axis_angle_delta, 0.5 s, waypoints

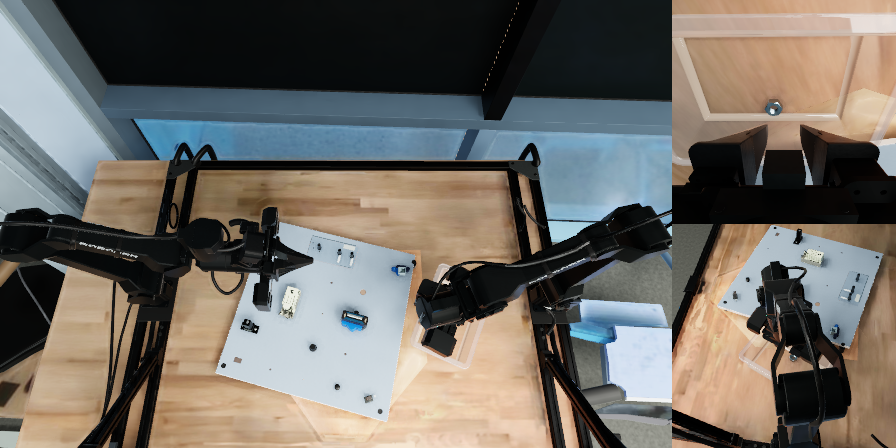R 258 54 56, 19 -9 -98, 41 91 0, 32. Camera 470 309 1046, 2 -43 -90, -100 -2 -1

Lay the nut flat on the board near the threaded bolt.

position: -0.5 -1.1 -3.1; gripper: 3.2
